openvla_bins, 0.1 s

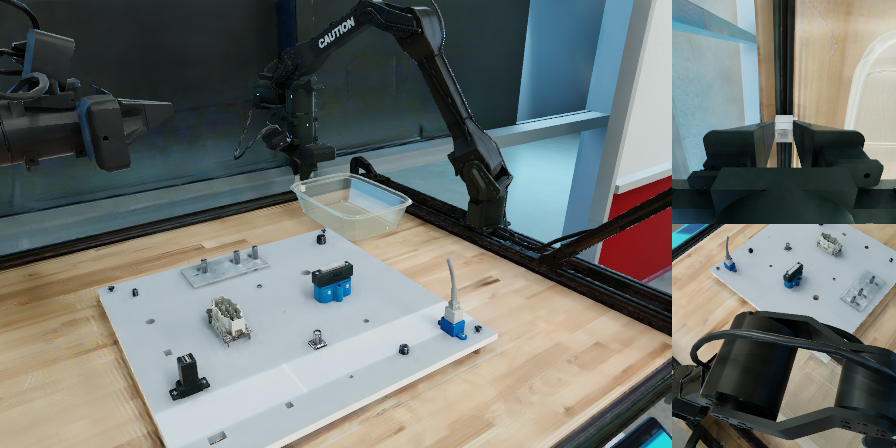R -75 -100 1111, -2 91 41, 56 34 -75, 18. Camera 396, 0 -92 -40

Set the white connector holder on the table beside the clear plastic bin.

127 124 127 129 127 130 107
